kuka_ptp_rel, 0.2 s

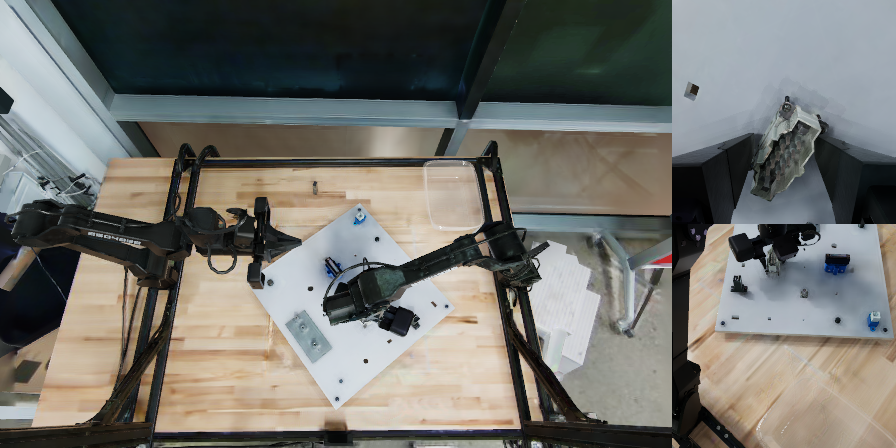R joints 16 121 93 -64 0 130, 377 109 44, -4 -1 -100, 91 -41 -4, 43. Camera 466 316 1010, 0 -43 -90, -100 0 0

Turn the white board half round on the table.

PTP_REL {A1 -1.01, A2 -2.48, A3 -3.62, A4 1.52, A5 -0.06, A6 -9.00}
GRIP(0.0)
